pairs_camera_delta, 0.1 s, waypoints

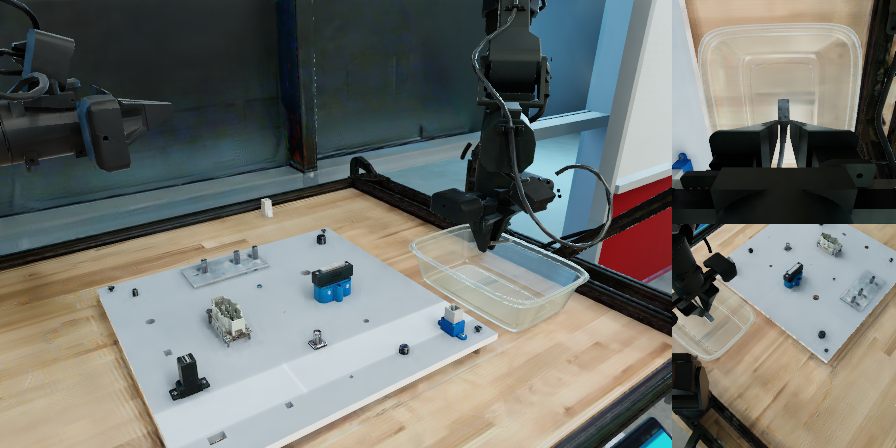R 216 27 739, -1 91 41, 84 -21 50, 12. Camera 396, 0 -92 -40

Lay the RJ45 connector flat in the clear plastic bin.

position x=+4 y=+20 z=+10 rotation rx=+5.1 ry=-0.7 rz=+3.2 grip=-12
